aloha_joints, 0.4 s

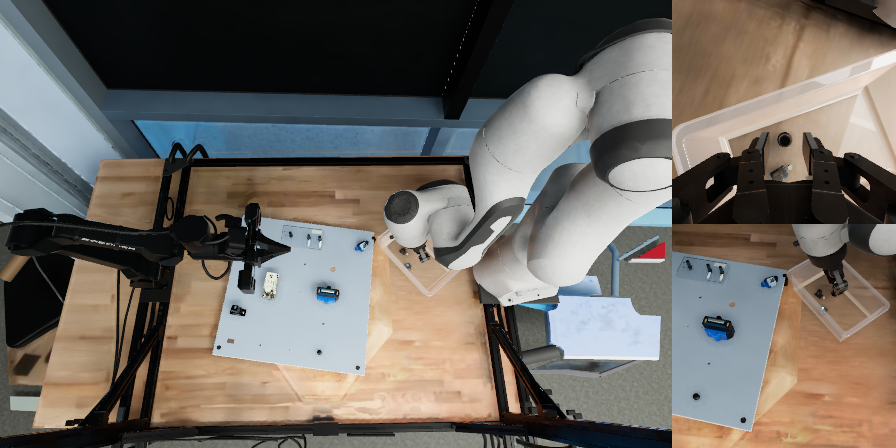R joints -25 -1 10 -172 -24 155 123, 216 -70 49, -30 -11 -95, -35 94 0, 31. Camera 451 300 1072, -1 -39 -92, -100 0 1
[-0.428, -0.012, 0.169, -3.009, -0.422, 2.698, 2.153, 0.36]

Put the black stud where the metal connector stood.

[-0.439, 0.064, 0.148, -2.986, -0.534, 2.742, 2.236, 0.37]
